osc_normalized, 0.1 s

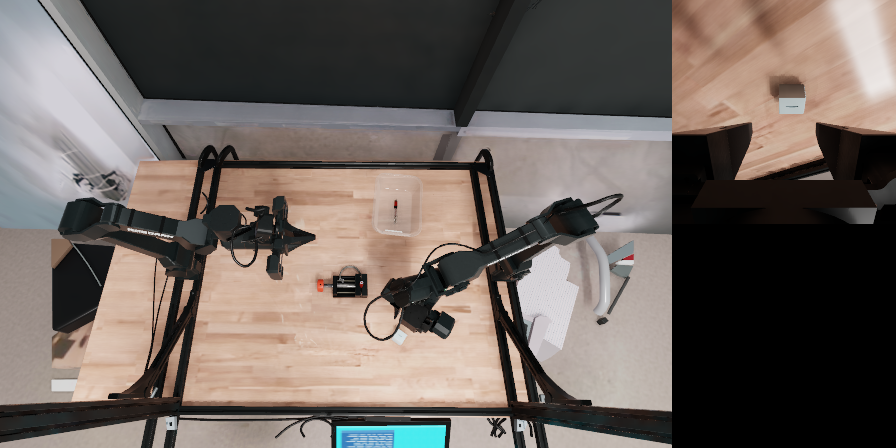R 298 159 76, 26 38 -89, -82 57 0, 53. Camera 485 321 1042, 0 -42 -91, -100 -1 1

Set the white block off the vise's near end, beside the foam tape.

[0.019, 0.042, -0.048, -0.066, 0.047, 0.005, -0.35]
